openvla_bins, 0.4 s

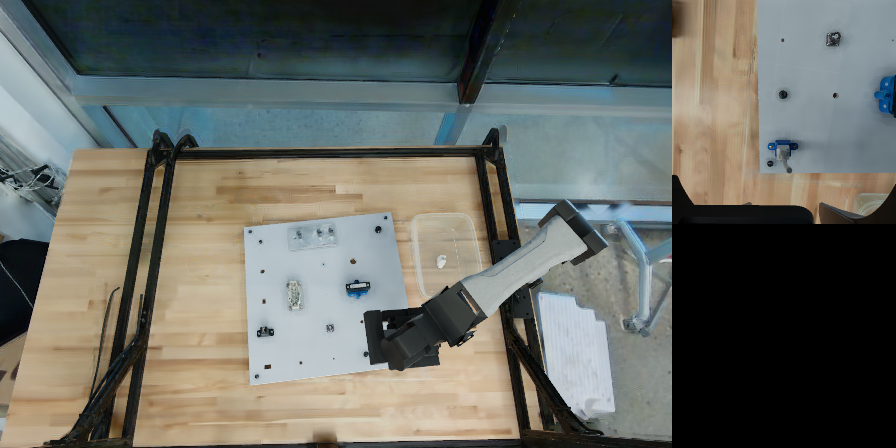R 168 241 897, -24 40 88, -12 -92 38, 59. Camera 1060, 1 -39 -92

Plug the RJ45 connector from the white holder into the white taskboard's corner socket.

done
